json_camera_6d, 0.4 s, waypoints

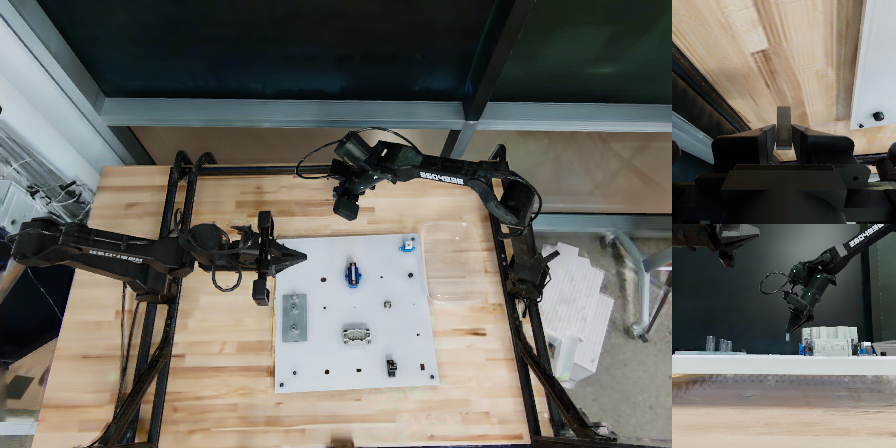R 4 -82 1086, -53 24 81, -24 88 -41, 16. Camera 1059, 0 -42 -91
{"arm": {"position": [0.004, -0.082, 1.086], "rotation": [0.814, 0.410, 0.412, -0.236, 0.881, -0.409], "gripper": 0.016}}

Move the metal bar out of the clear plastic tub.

{"arm": {"position": [-0.047, -0.095, 1.134], "rotation": [0.811, 0.425, 0.402, -0.257, 0.876, -0.409], "gripper": 0.000}}
